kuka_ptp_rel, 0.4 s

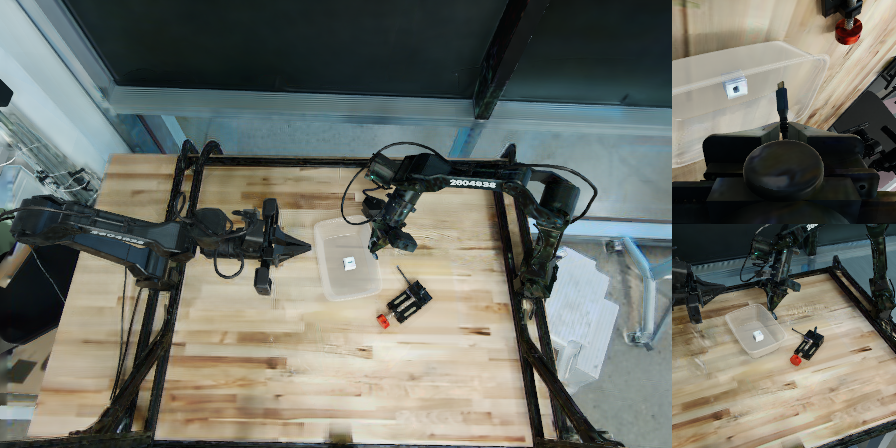R joints -26 108 77 -47 -45 -33, 394 -60 121, 44 57 -69, -33 82 47, 8. Camera 474 298 1026, 1 -42 -91, -100 -2 0

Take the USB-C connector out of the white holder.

PTP_REL {A1 -4.17, A2 -9.10, A3 -9.01, A4 -4.87, A5 4.53, A6 32.05}
GRIP(0.0)
